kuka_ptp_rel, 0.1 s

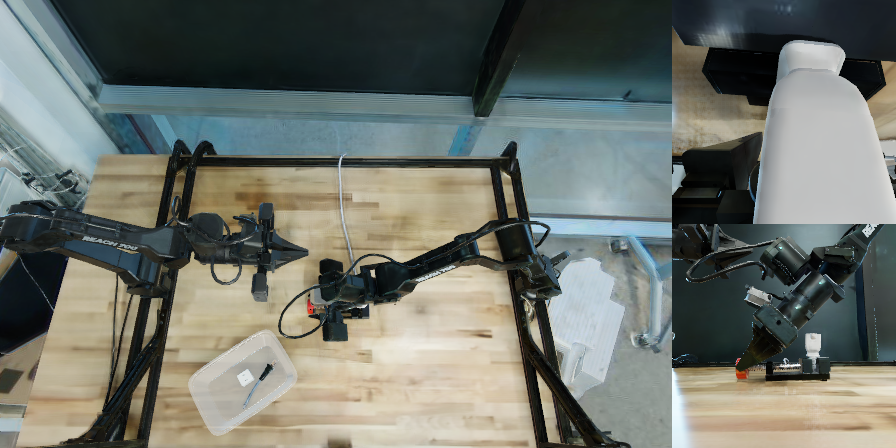R joints 7 123 73 4 4 0, 530 51 28, 69 1 -72, -7 100 -5, 45. Camera 478 305 1039, 0 -42 -91, -100 -1 0

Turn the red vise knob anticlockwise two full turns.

PTP_REL {A1 -0.07, A2 -0.06, A3 -0.12, A4 0.18, A5 -0.19, A6 -6.91}
GRIP(37.2)
